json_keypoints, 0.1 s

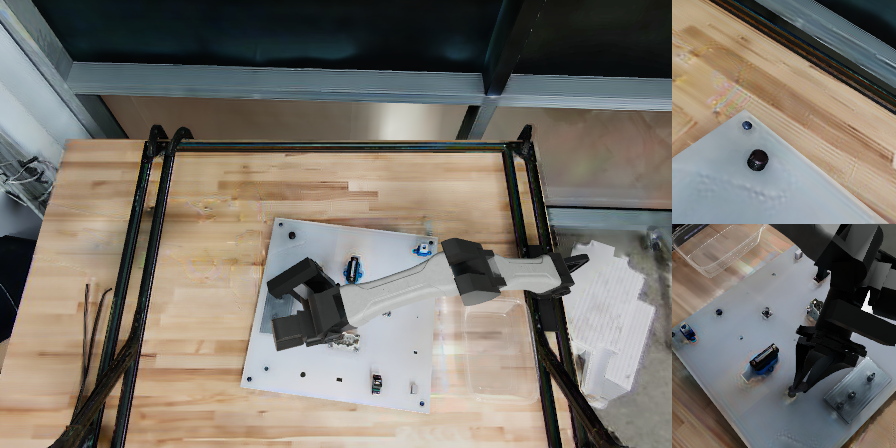R 507 -16 77, 28 -88 -37, -83 -42 36, 13. Camera 460 315 1040, 0 -41 -91, -100 -1 0
{"arm": {"points": [473.2, 90.5, 121.7, 521.1, -8.5, 70.9, 493.4, -22.5, 83.0]}}

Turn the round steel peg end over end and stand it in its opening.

{"arm": {"points": [473.1, 89.7, 117.8, 514.7, -12.1, 68.8, 498.2, -20.5, 76.3]}}
